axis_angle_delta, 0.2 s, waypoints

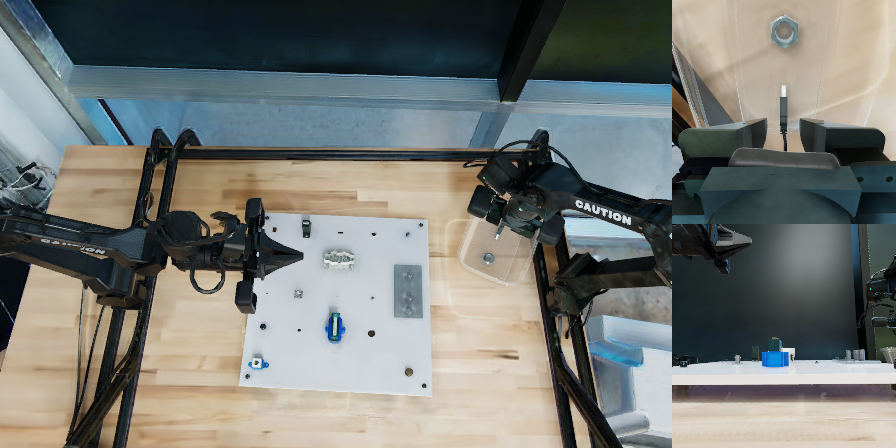R 107 -163 66, -7 -19 -98, 90 -43 2, 29. Camera 473 291 1042, 0 -42 -91, -100 0 0

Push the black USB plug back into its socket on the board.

position: -0.1 -0.2 -1.4; rotation: -0.99 0.13 0.03 0.3; gripper: 2.8
